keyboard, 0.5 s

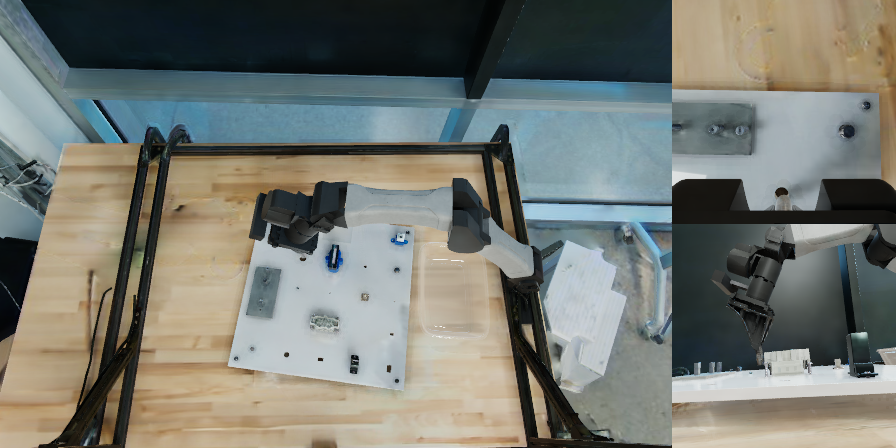R -64 981 365, -42 91 4, 11 1 99, 13. Camera 1070, 1 92 40, 100 -2 0

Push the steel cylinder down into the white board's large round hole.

> f14 x13
